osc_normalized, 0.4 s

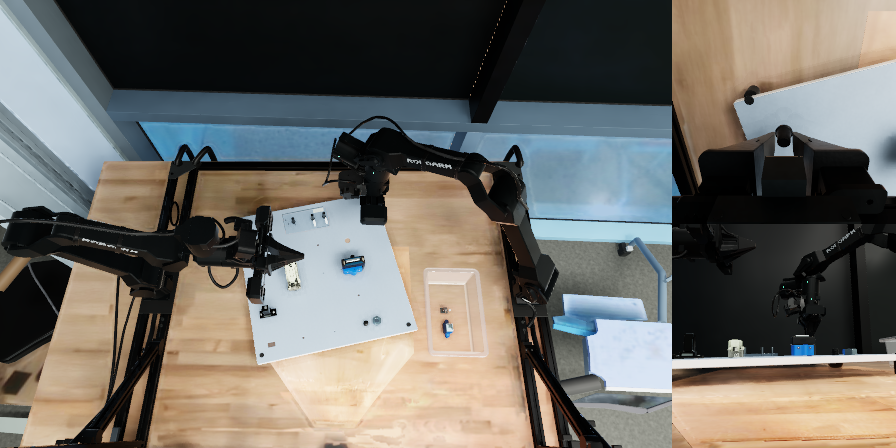R 384 -212 82, 7 0 -100, 0 100 0, 15. Camera 449 311 1053, 2 -43 -90, -100 -2 -1

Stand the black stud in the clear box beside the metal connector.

[-0.082, 0.097, 0.010, 0.000, 0.000, 0.000, 1.00]
